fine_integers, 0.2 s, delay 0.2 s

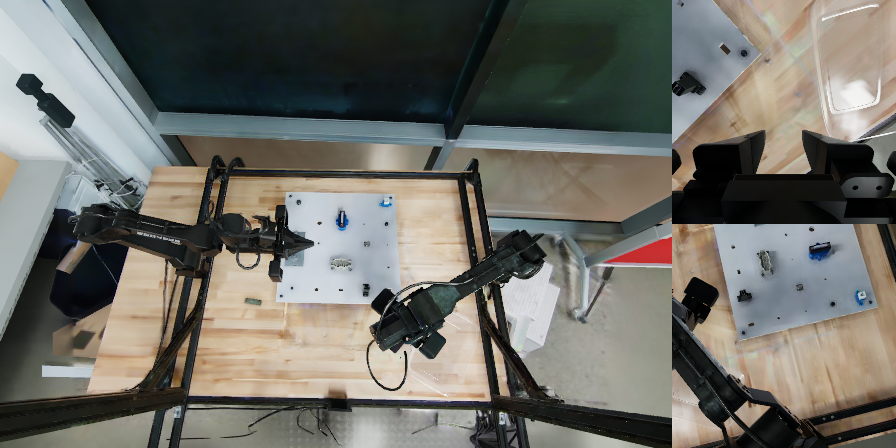R 302 182 141, 1 4 -100, -75 66 2, 39. Camera 477 290 1023, 0 -41 -91, -100 -2 1
30208,18235,14108,-12735,28404,545,3922

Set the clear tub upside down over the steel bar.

26481,18788,12020,-15679,28033,2901,4018
